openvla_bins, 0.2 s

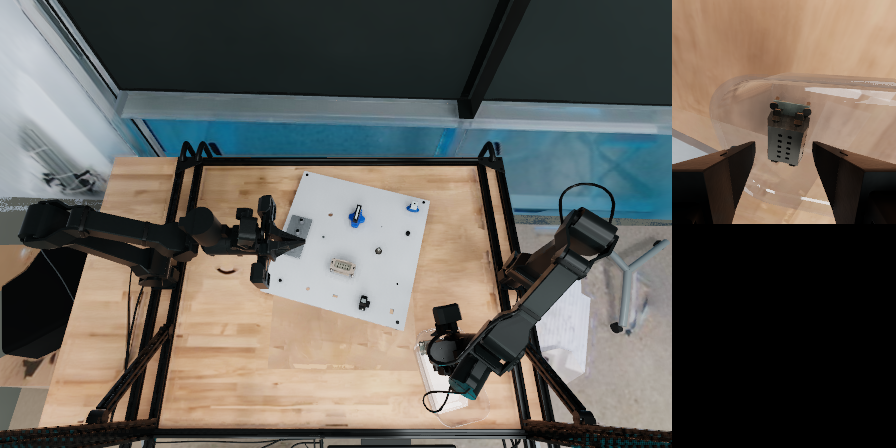R 245 294 938, -34 26 90, 19 96 -21, 46. Camera 1023, 0 -42 -91

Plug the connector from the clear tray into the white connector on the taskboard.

127 129 131 128 128 128 147
